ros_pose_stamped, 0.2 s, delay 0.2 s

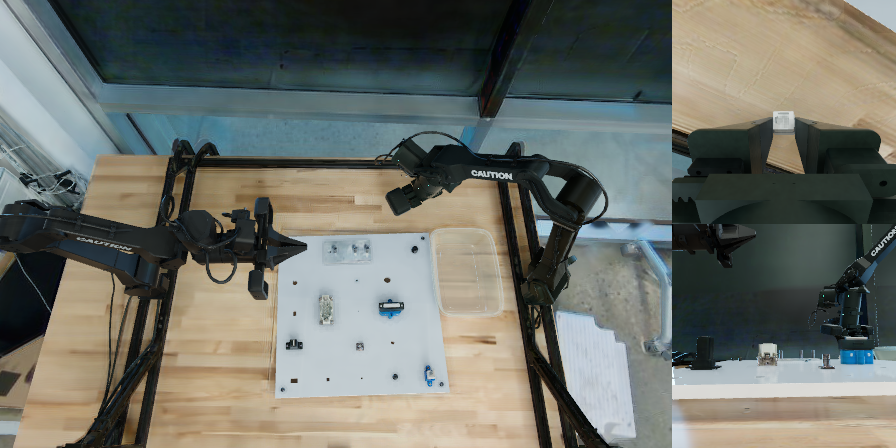R 273 -245 49, 7 -24 -97, 88 47 -5, 18. Camera 474 303 1049, 1 -42 -91, -100 -2 0
pose: {position: {x: 0.2726, y: -0.2448, z: 0.0488}, orientation: {x: 0.505, y: 0.854, z: -0.085, w: 0.092}}
gripper: {position: 0.0182}

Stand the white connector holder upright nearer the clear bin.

pose: {position: {x: 0.2628, y: -0.2416, z: 0.0503}, orientation: {x: 0.401, y: 0.915, z: -0.043, w: 0.010}}
gripper: {position: 0.0000}
